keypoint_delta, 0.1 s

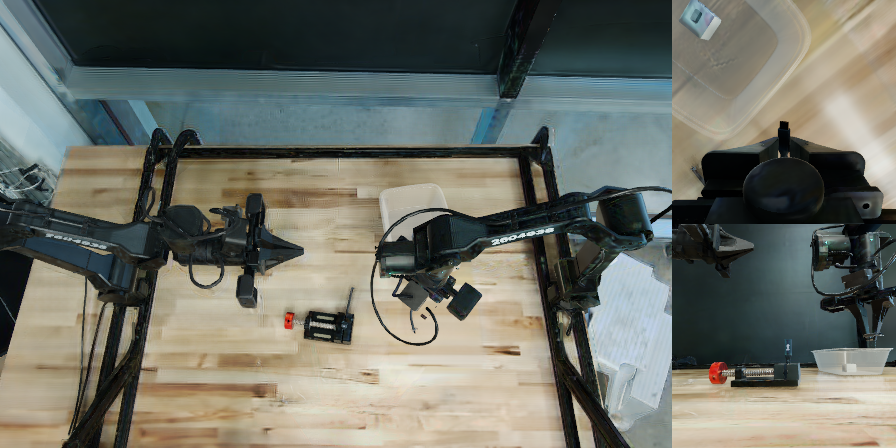R 163 955 309, 1 100 0, 76 -1 -65, 10. Camera 1042, -2 90 43, 100 2 0

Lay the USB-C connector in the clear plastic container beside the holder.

R497497535504500494496500505
